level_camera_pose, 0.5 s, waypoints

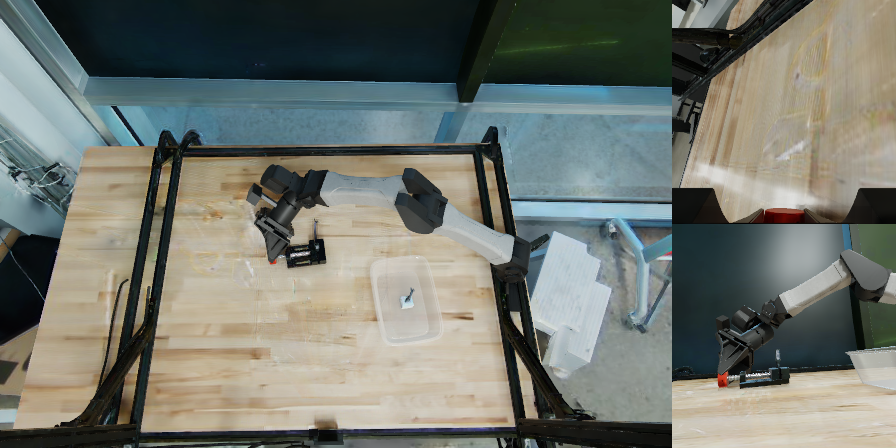R -157 1047 366, -60 49 -63, -12 72 68, 32. Camera 1072, 0 92 40, 100 0 0
R461762342440549437488572568032

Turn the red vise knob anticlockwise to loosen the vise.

R462762340444536426492587549047
